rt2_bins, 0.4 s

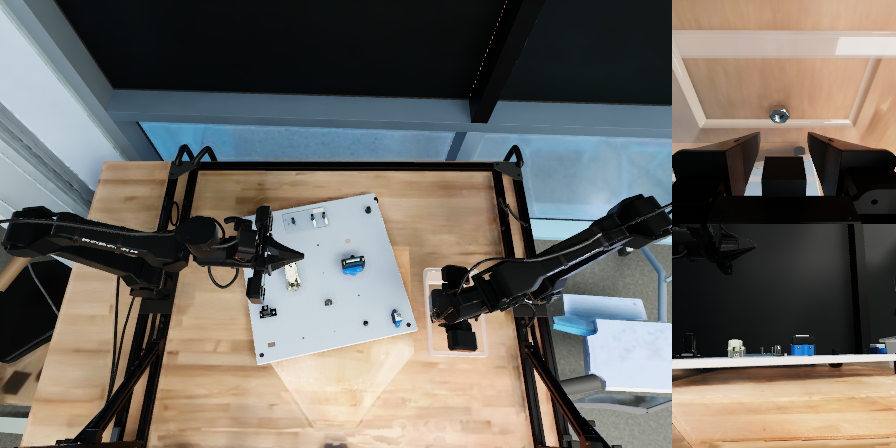R 218 65 48, 34 1 -94, 0 100 1, 43. Camera 449 311 1053, 2 -43 -90, -100 -2 -1

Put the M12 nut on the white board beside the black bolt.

0 130 126 113 126 161 127 122
